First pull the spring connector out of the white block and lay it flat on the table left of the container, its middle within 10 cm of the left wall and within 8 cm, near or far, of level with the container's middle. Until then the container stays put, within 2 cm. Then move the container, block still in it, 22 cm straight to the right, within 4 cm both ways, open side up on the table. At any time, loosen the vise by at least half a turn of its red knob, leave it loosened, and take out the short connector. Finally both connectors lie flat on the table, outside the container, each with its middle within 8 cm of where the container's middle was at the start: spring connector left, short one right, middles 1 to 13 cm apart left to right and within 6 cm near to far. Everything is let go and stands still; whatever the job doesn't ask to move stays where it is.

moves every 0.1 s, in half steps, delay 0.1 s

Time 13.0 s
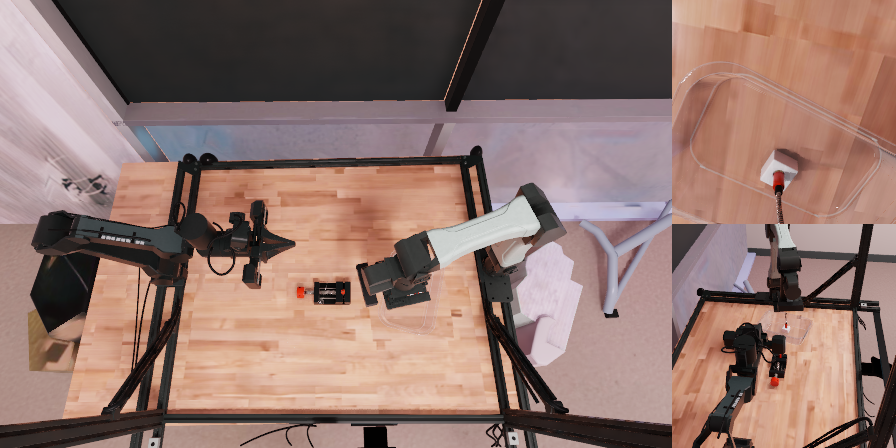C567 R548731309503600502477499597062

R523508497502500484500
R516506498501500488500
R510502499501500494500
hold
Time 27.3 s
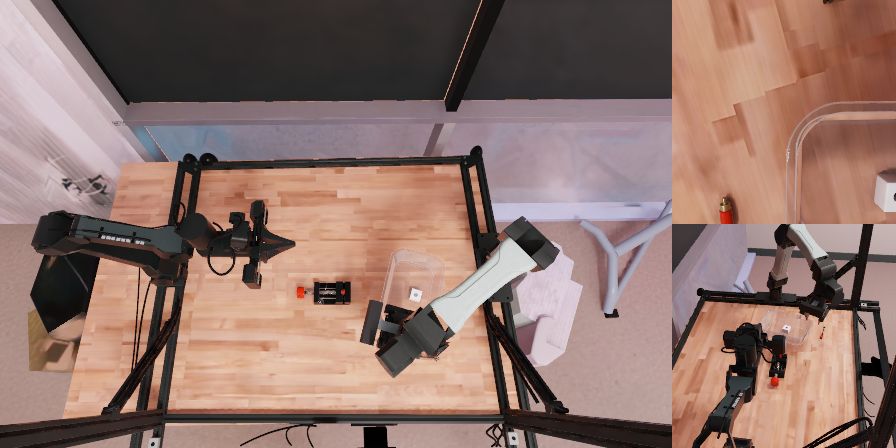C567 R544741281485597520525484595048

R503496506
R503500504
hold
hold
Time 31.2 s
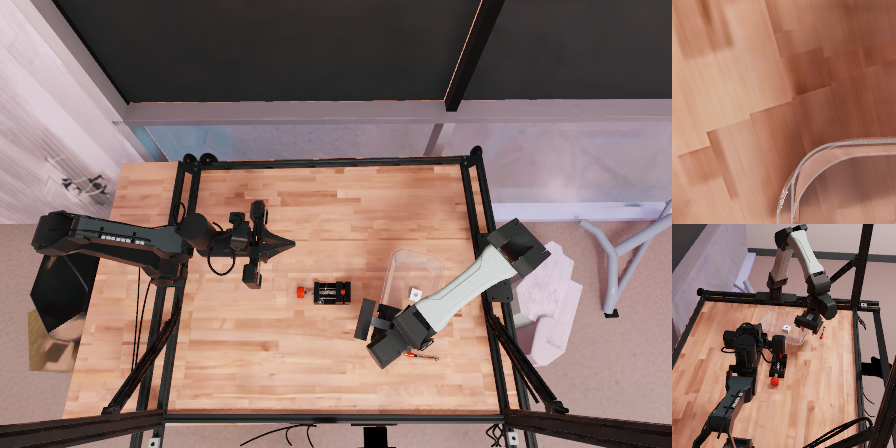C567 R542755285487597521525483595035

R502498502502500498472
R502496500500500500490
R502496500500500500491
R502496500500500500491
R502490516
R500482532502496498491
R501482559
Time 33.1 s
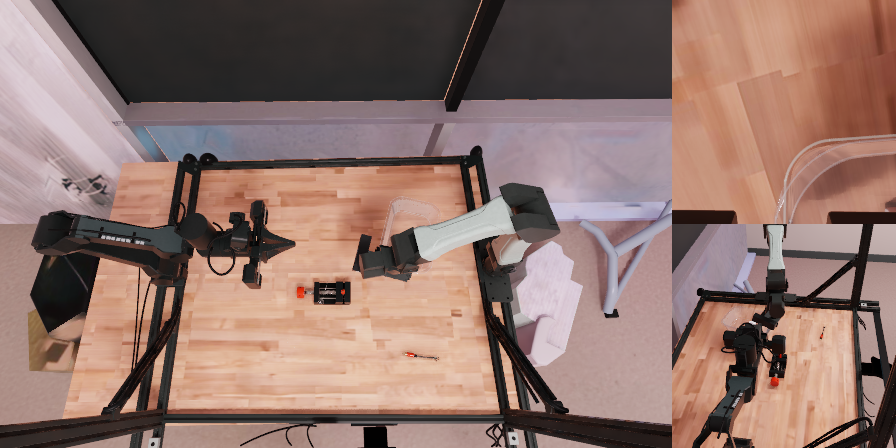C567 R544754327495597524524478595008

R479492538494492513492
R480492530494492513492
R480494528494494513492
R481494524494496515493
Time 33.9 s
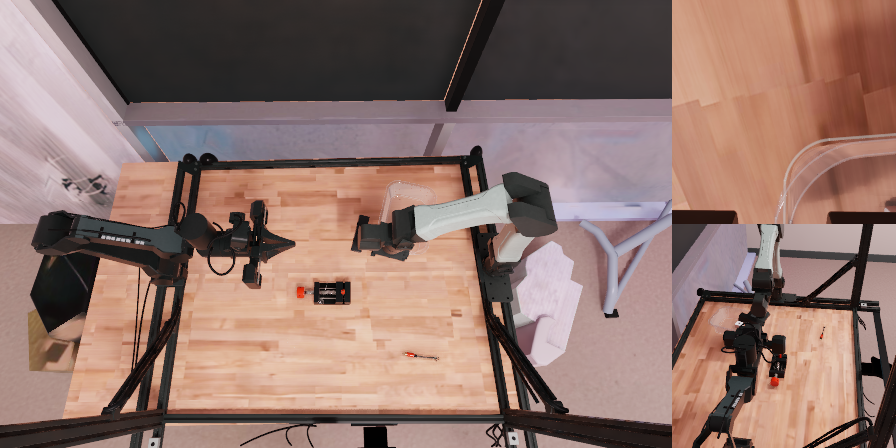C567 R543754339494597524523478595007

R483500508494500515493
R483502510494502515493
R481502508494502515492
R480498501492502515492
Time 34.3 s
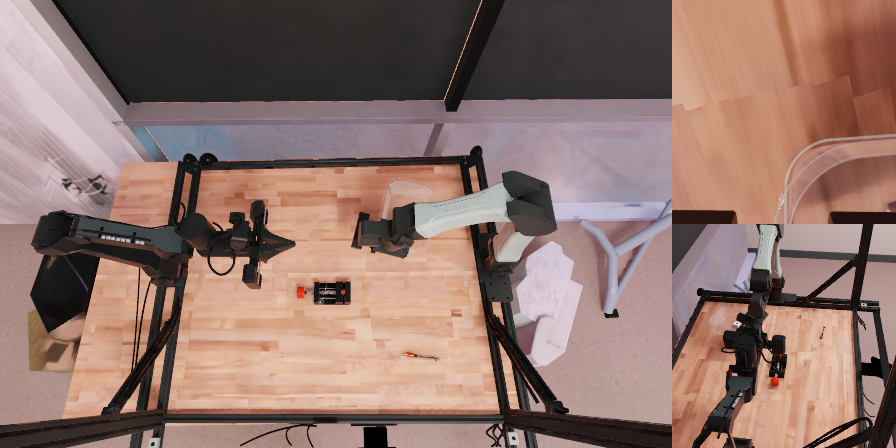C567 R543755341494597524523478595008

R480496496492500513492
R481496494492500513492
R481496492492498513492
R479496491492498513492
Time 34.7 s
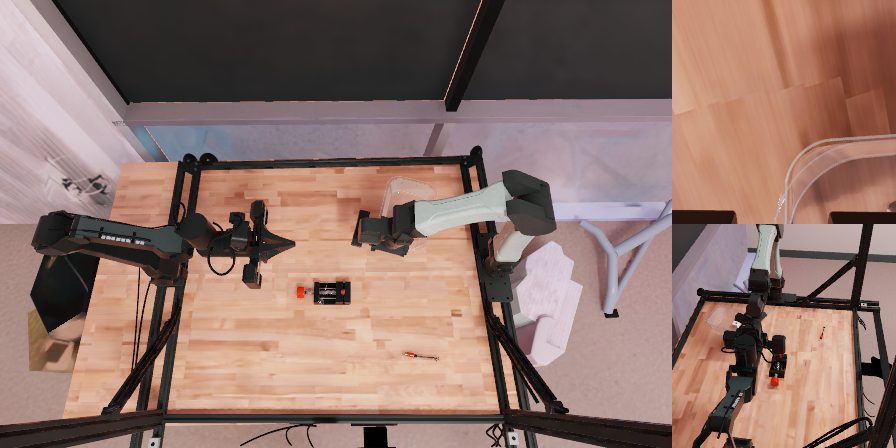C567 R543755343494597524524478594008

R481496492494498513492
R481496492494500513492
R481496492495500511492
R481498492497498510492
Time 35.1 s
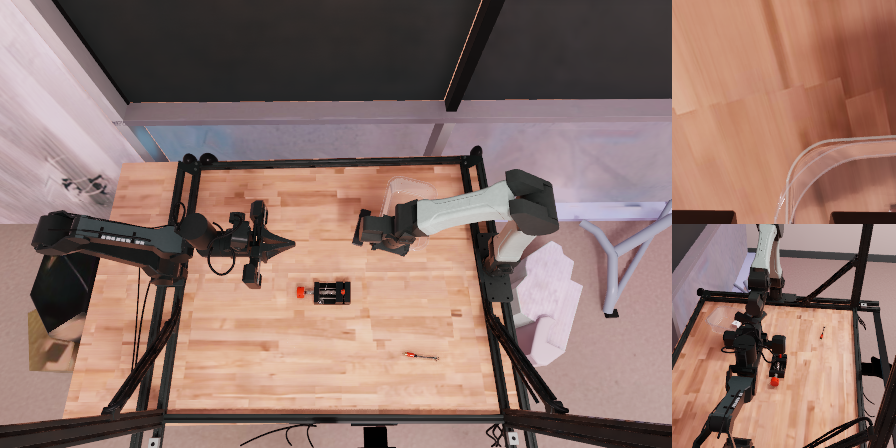C567 R543755342492597523525479595008

R485498492497498508492
R489498493
R495498495
hold
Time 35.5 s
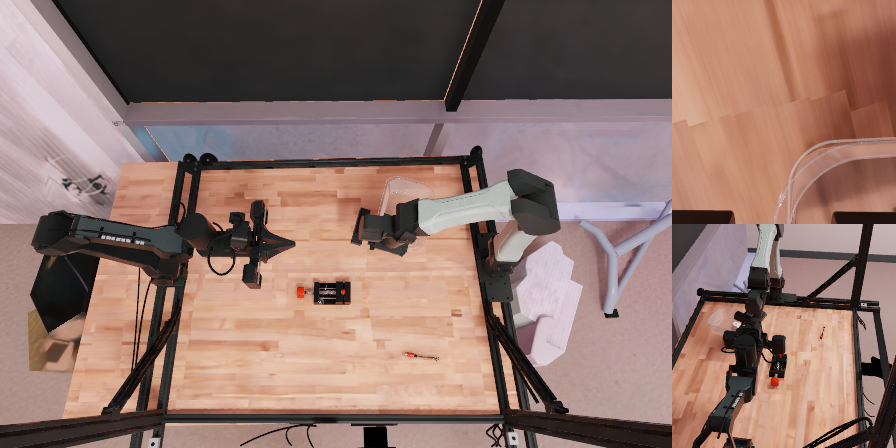C567 R541754342488597522526482595009

hold
hold
R502500500500500498529
R502500500500500498529
R504500502500500498526
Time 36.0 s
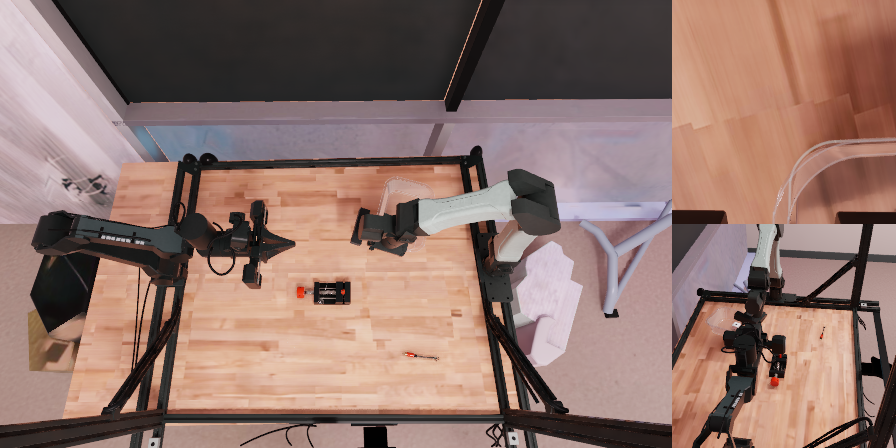C567 R540754341486597519526485595022

R517498512507502491500
R520498515509502489500
R520498515509502489500
R521498513507502489500
R521482509507502491500
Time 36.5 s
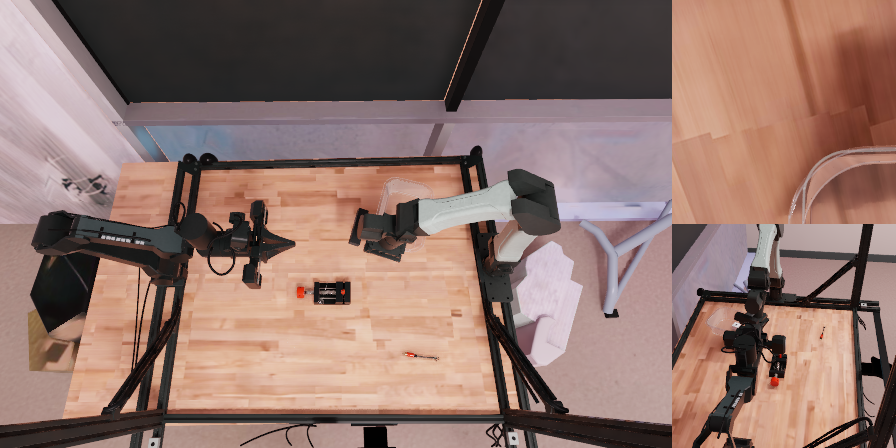C567 R539755340484597517526487596038

R520466502507504493500
R511442495506504497500
R501420488506504501500
R481420477509500507500
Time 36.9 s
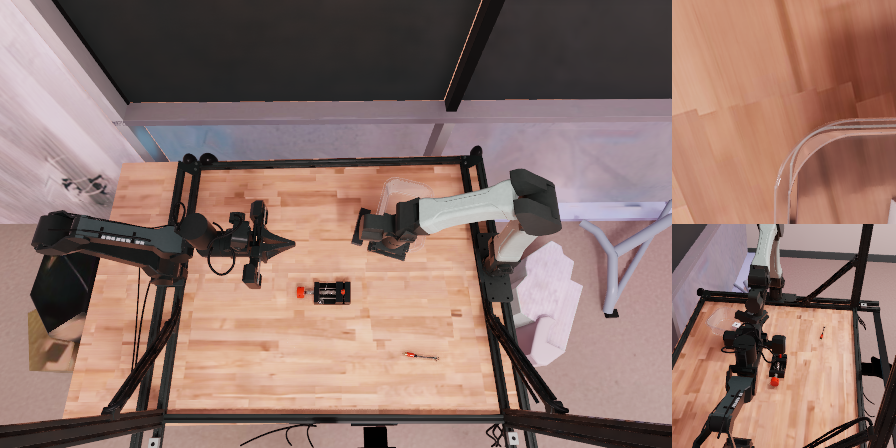C567 R542751340490598520525483595038

R469434472513496510500
R456460464517492508500
R444476463519492508500
R430488463521492509500
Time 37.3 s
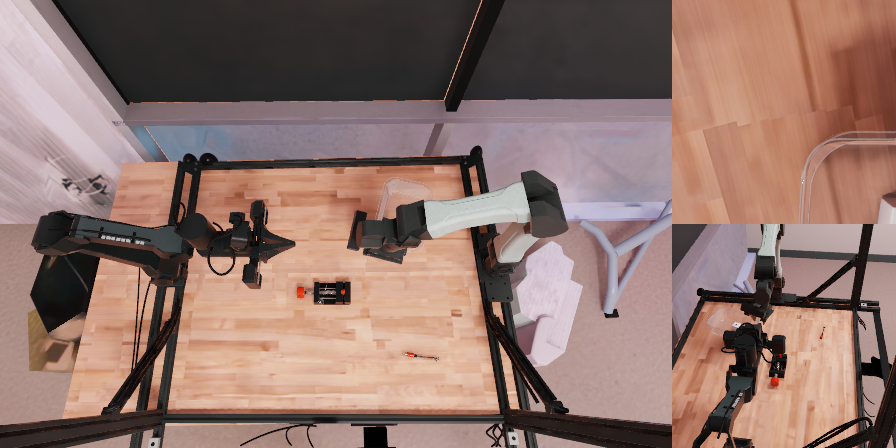C567 R536741335482595524520480596038

R424498462521492509500
R424498464521492509500
R420496462521490511500
R416496461521490513500
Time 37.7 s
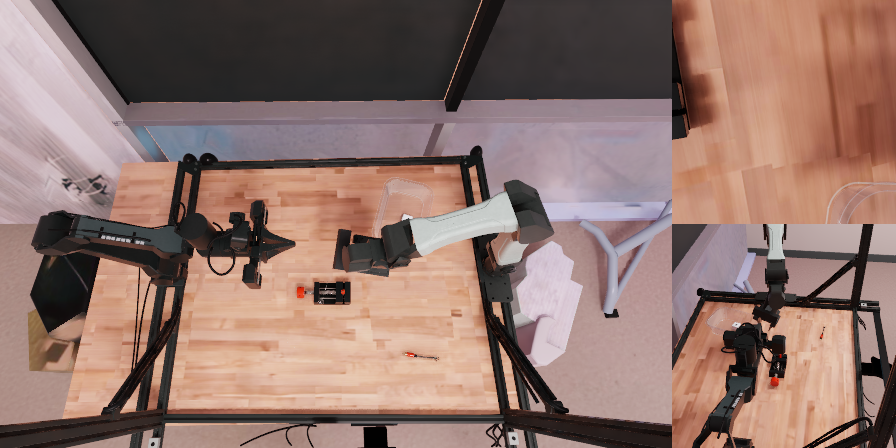C567 R526740329477592530514472595038

R416498461521490513500
R418504460521490513500
R418506460520488515500
R419512458522488515500
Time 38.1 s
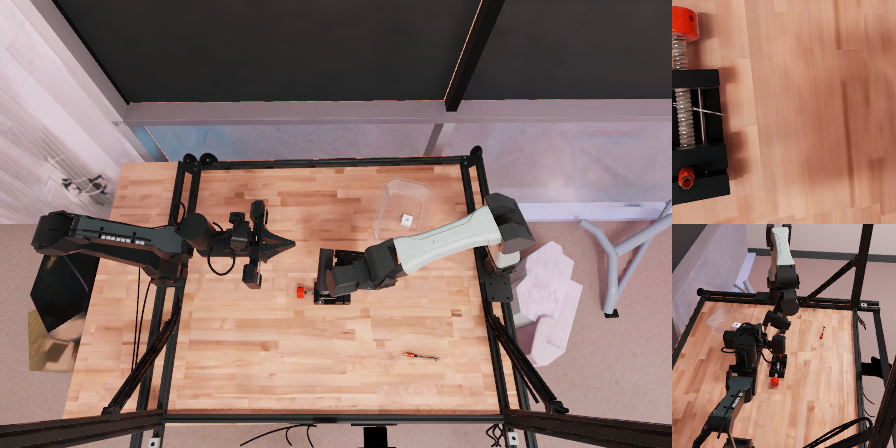C567 R513739321468587537508464593038

R413514457522486515500
R407518454522484517500
R405522452520484519500
R413522455518484516500
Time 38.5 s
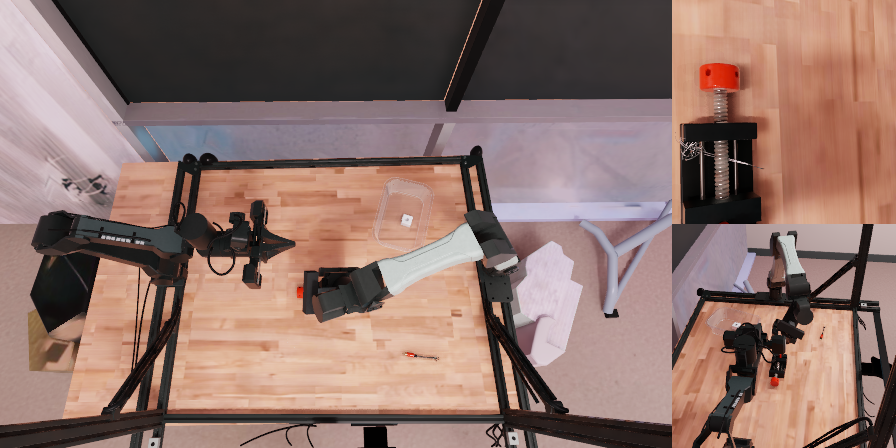C567 R502741314461582543503455589038

R419522458516486516500
R430520463514488516500
R439518468512490514504
R449516471511492511500
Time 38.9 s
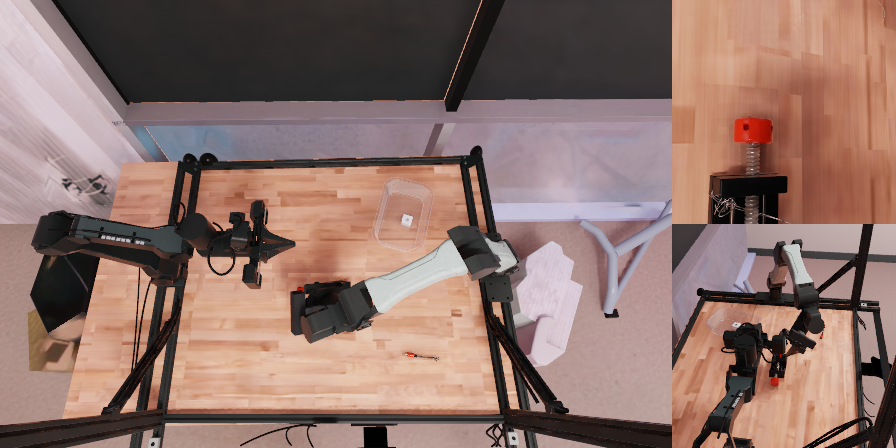C567 R493743308454576545499448586039

R453516474507494511500
R461516477505494511500
R464516479505494509500
R468516482505496509500
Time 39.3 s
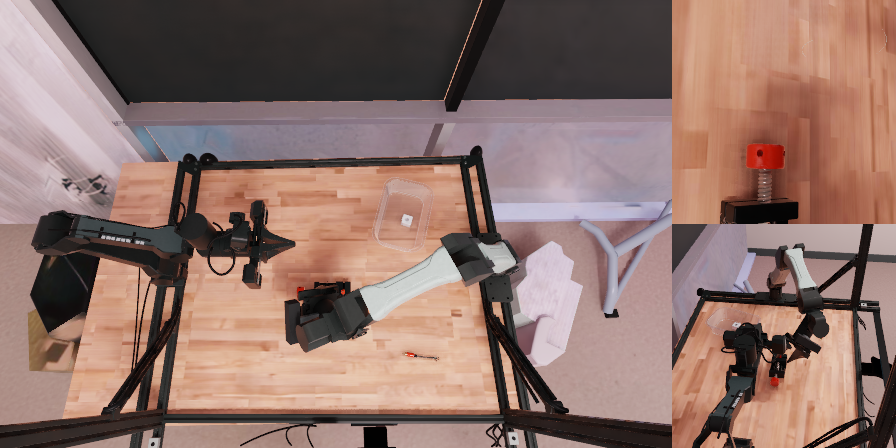C567 R489744306451574546498446584042

R466518480503496508500
R469520478501496508500
R469518476501496508500
R472516478501498506500
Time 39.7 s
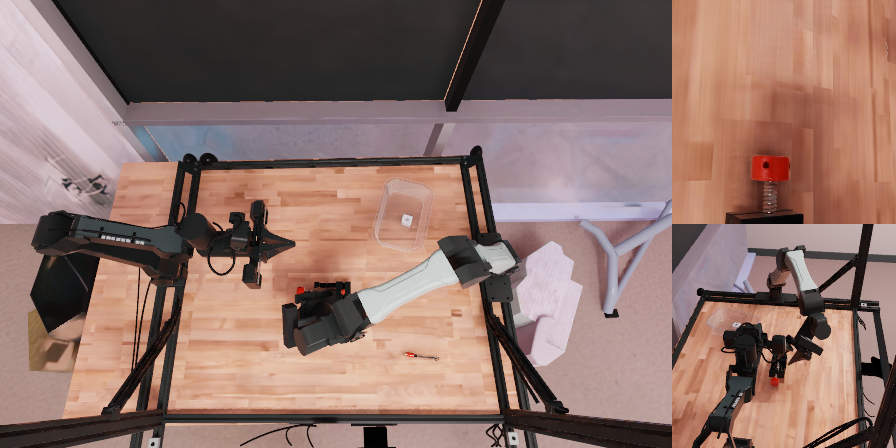C567 R487745305449572547497445583042

R476514483501498506500
R482514486
R487516490
R487516490
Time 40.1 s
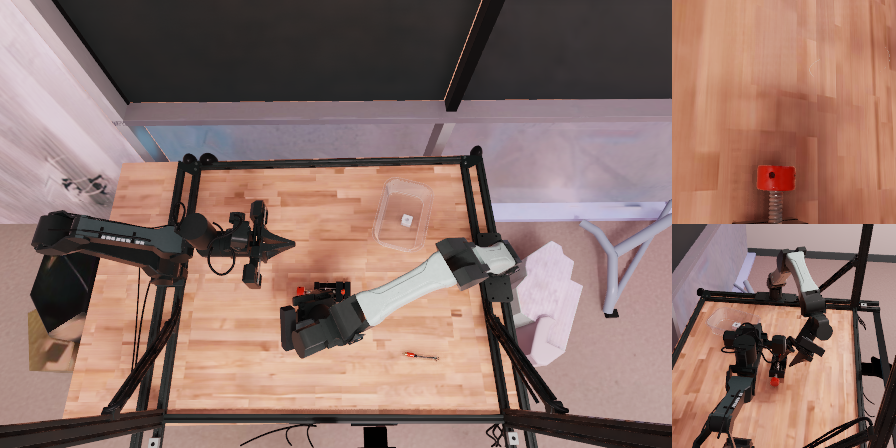C567 R485745303448572546498445583042

R487516490
R487516490
R491510491
R493502495
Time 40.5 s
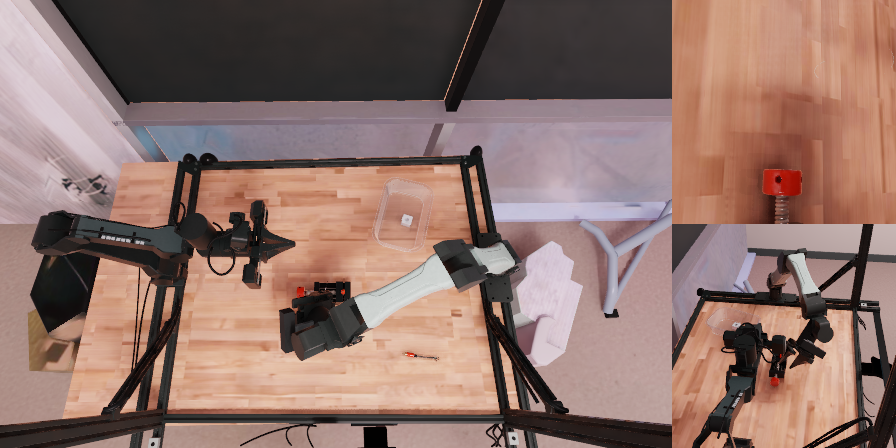C567 R484747303448571547497444583042

R494494497
R494492499
R498494500
hold
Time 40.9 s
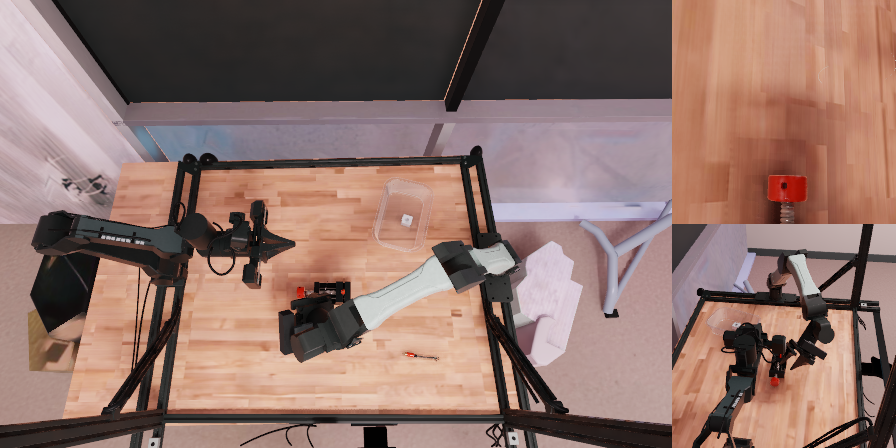C567 R483747302446571546498444583042

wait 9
R493514511
R483526520500498498500
R474540529
R468552530
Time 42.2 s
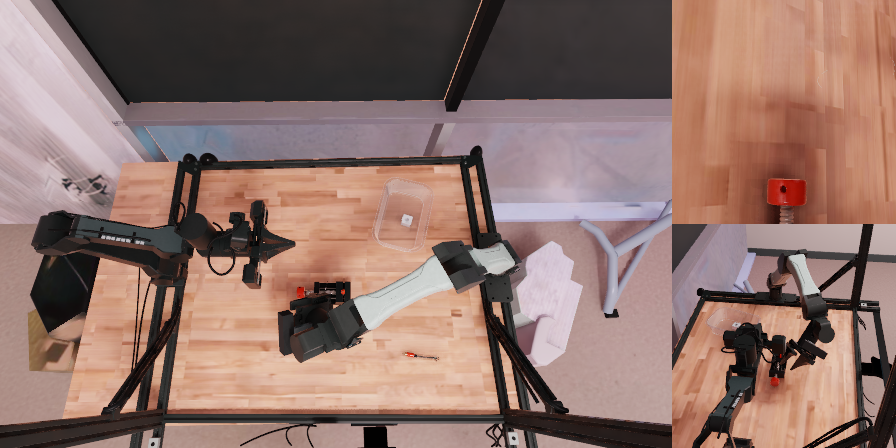C567 R483747302446570546498444583042

R471562535
R481556526499498494500
R484548518
R486542512497498496500
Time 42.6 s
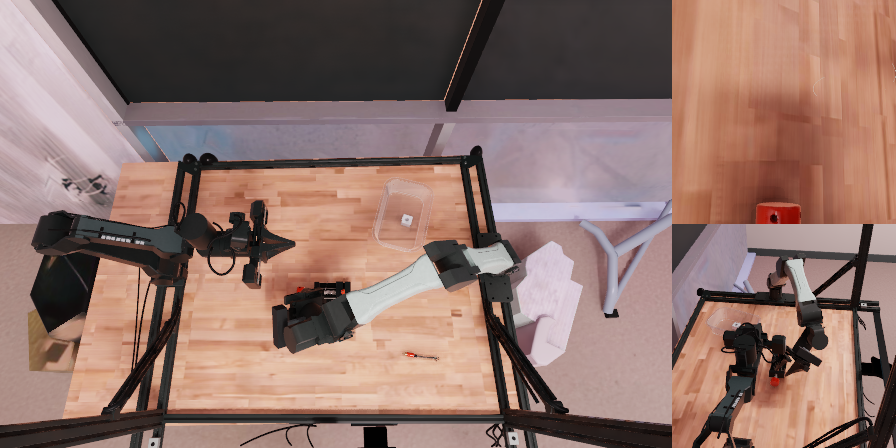C567 R478751306445569547498442582042

R487544510494498497500
R488544513495498495500
R488542513495500495500
R488542513495500495500
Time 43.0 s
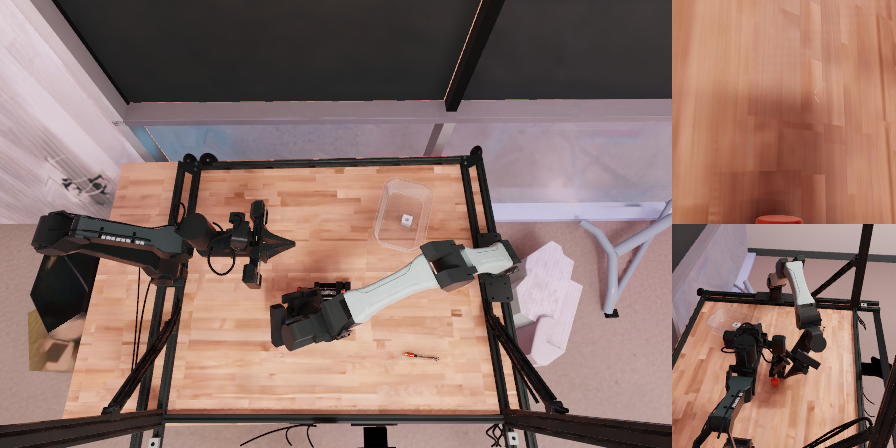C567 R477753308445569547498442582042

R489542511495498495500
R487536508494498497500
R487528506494498499500
R489524505494498499500
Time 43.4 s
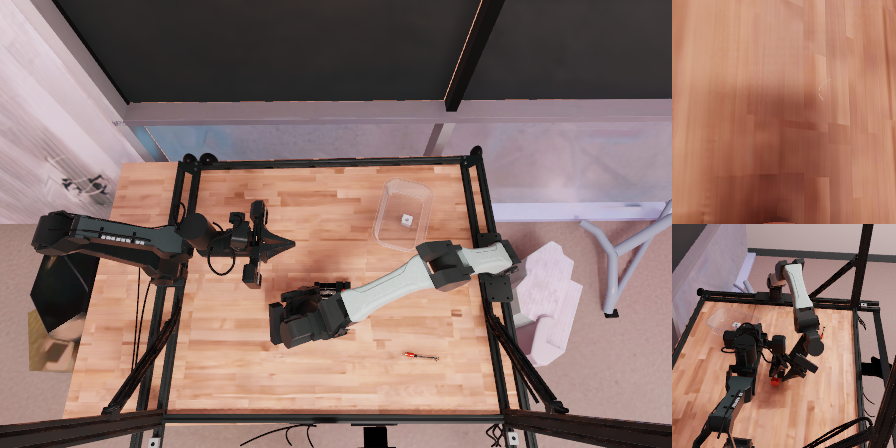C567 R476756309446569548498442581042

R491526505494498497500
R496526503494500497500
R496528503495500495500
R496526503495500495500
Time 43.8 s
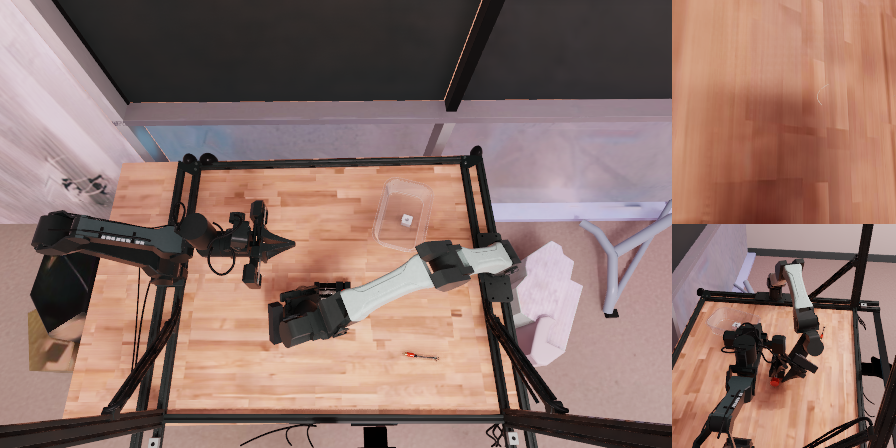C567 R475756309445569548498442581042

R496524503494500497500
R496518503494500497500
R496508501
R496502498
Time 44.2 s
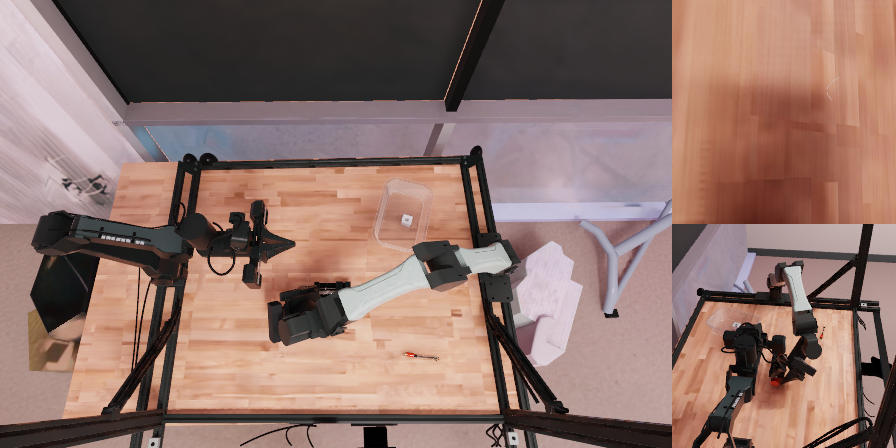C567 R475759310447570547497443582042

R497500496
R497500496
R497500496
R499500496
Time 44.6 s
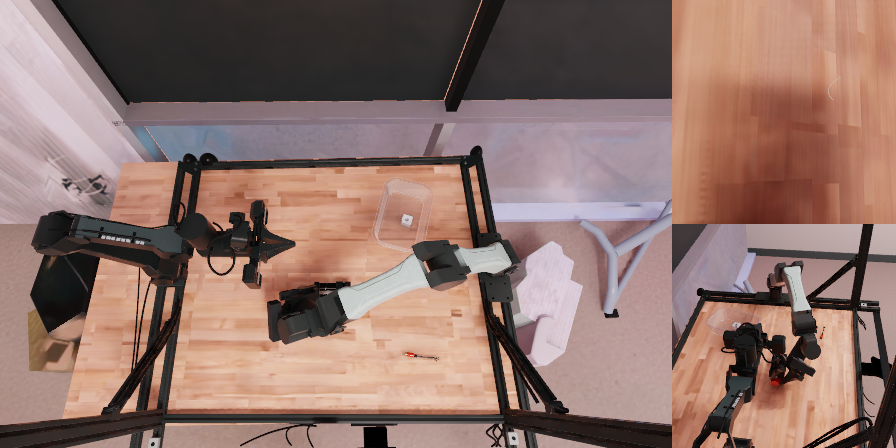C567 R475760310447571546497444583042

hold
hold
R500500500500500500475
R500500500500500500475
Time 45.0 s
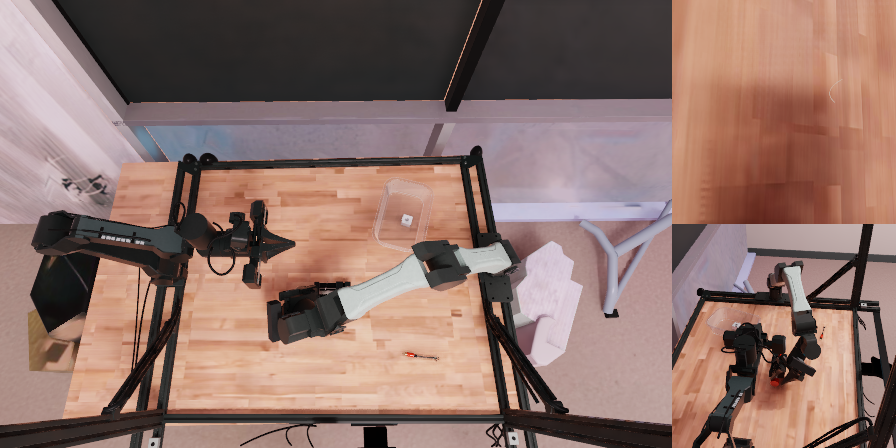C567 R475759310446570546498444583036

R500500496498498500486
R501502494498498500488
R500502496498498500488
R500502498498500500488
R501504492486498498490
R502508484472496498490
R502508480456494497490
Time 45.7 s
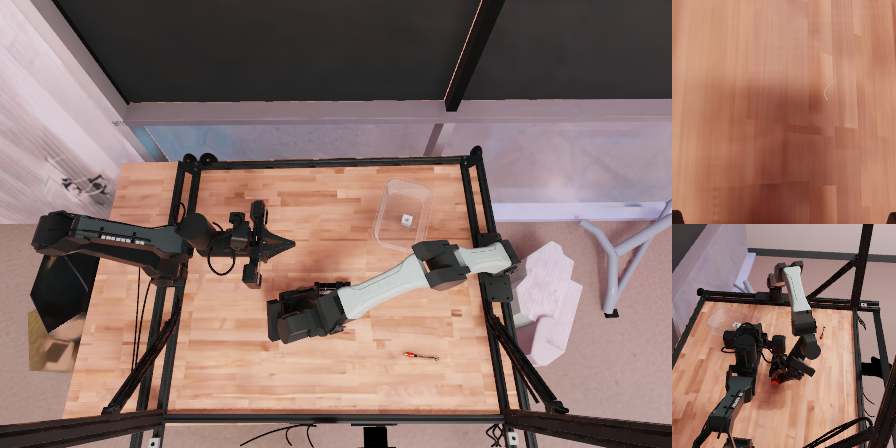C567 R475759310446570547498444583029

R503508478440494497490
R503506476434494496490
R503506476434492498490
R503504476436492498490
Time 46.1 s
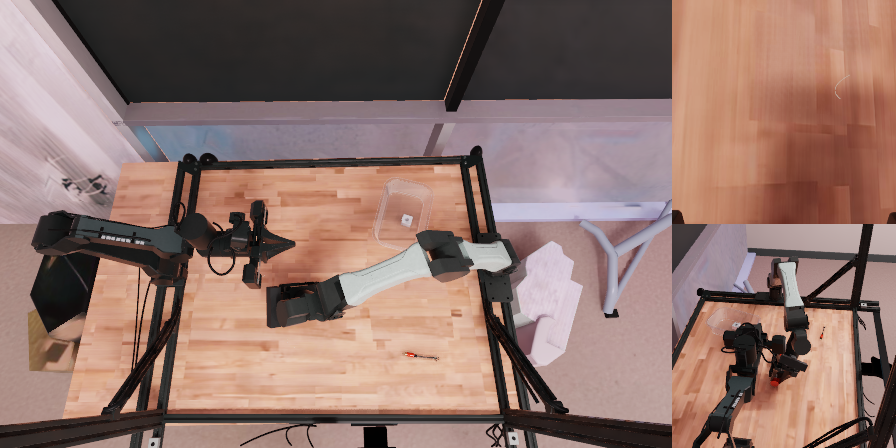C567 R475759310447579531498463593029

R503504476436492498490
R505502476438492498490
R505502476438492498490
R505500476439492500490
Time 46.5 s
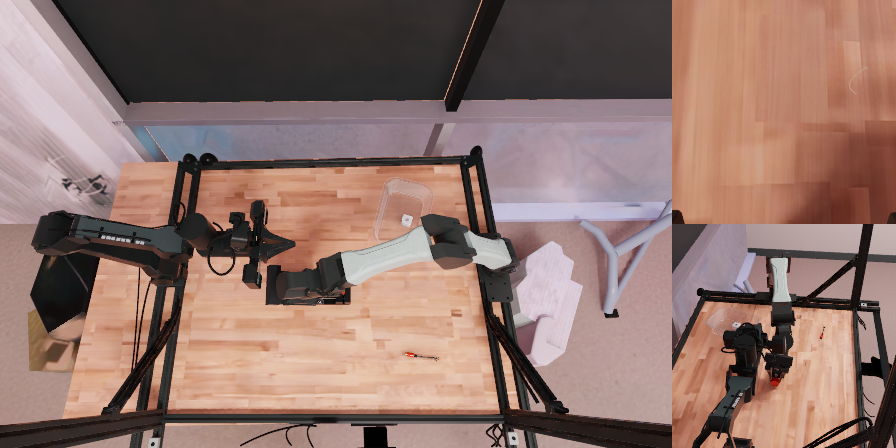C567 R474759310448585507499491600029

R505500476439492500490
R507498477441492501490
R507498477441492501490
R507498477444492499490
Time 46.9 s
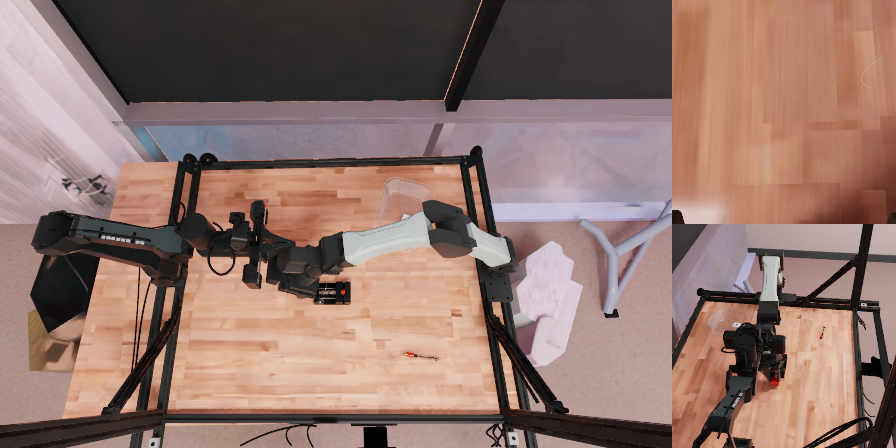C567 R474759310449584482499520598029

R506496481446494499490
R506498487450496500490
R506498487452496500490
R503502490464496501490
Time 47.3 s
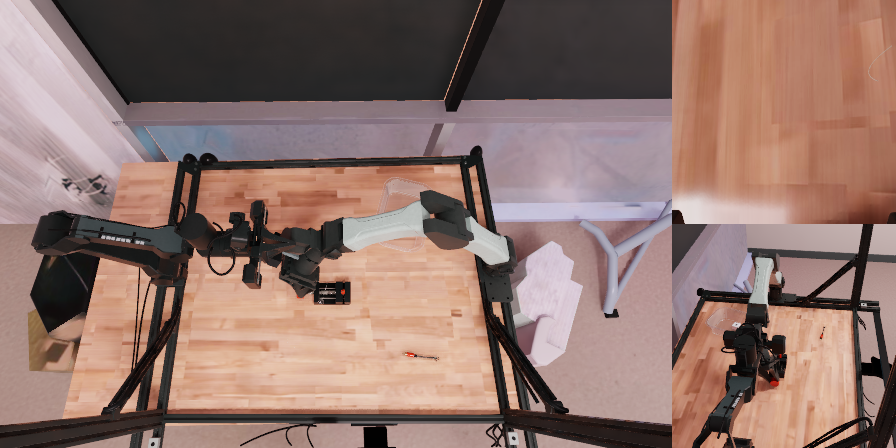C567 R474759310449578464499541591029

R502504496476498501490
R503504494486498502514
R502504496494498501513
R503504494496498501511
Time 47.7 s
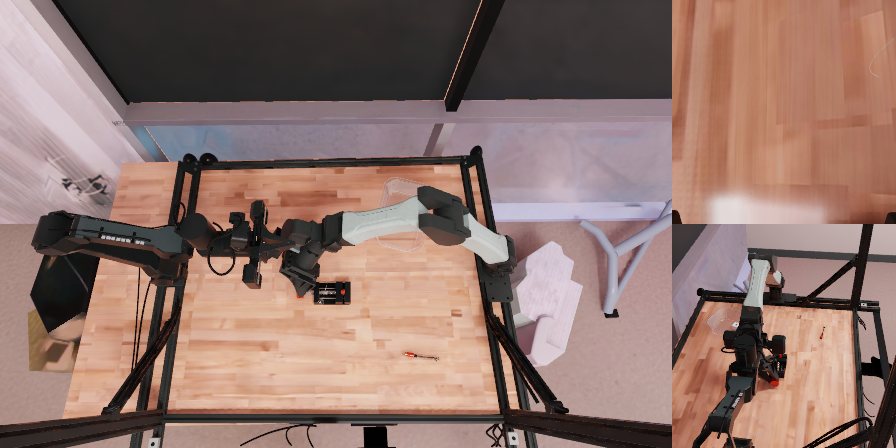C567 R474758310448571453498555584037

R504508499
R506510501
R508512501
R508510501
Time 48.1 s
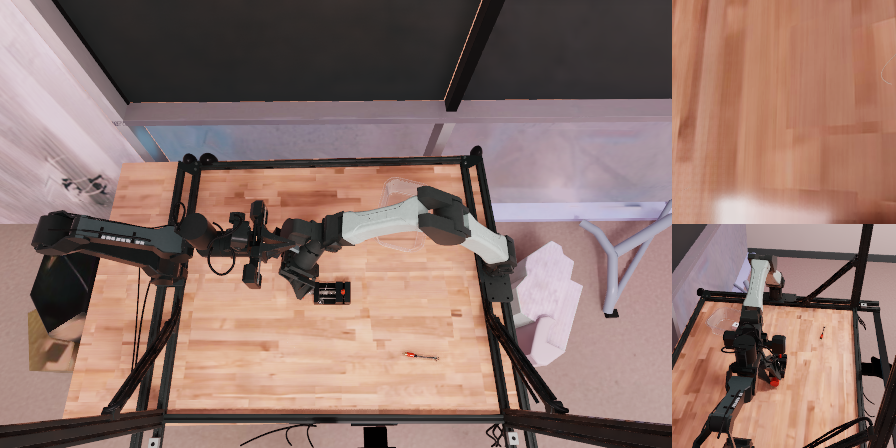C567 R474758310448570451497556583042

R505512511514504498500
R502512518529506498500
R499508524545508498500
R501502524557508499500
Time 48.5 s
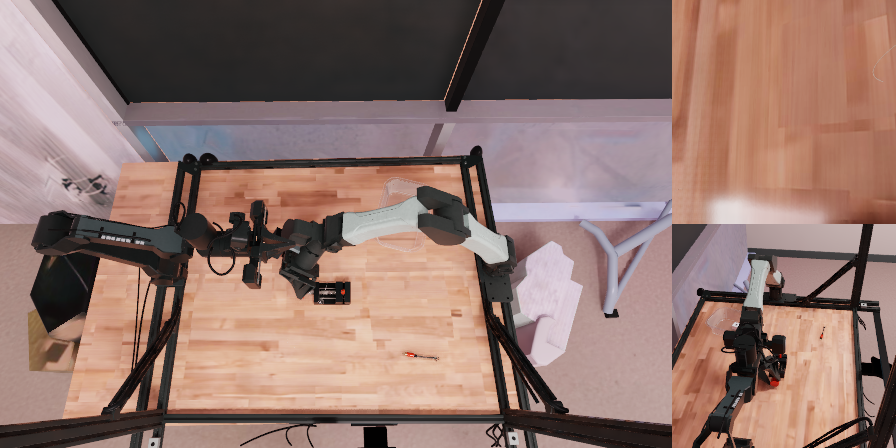C567 R474759311447571454498553585041

R504496517565506498500
R504492519571506499500
R505488521571506499500
R505482523568506501500
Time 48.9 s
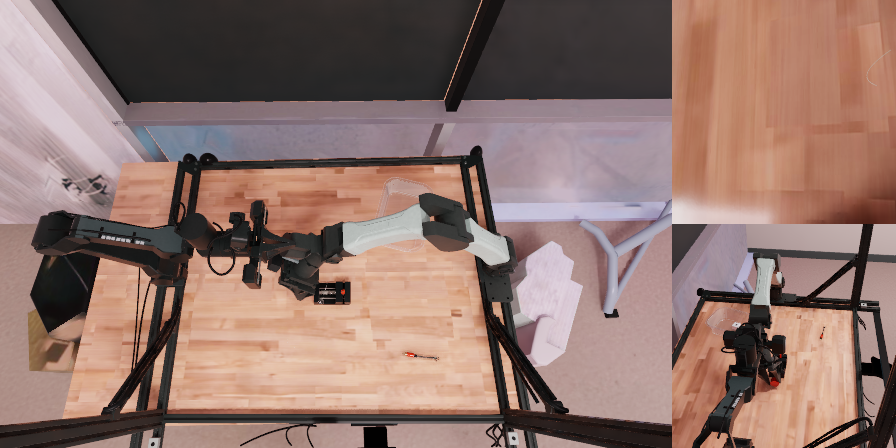C567 R474761310447580472498532595040

R505478523568506501500
R505474523566506500500
R505470527566506500500
R504474529567506498500
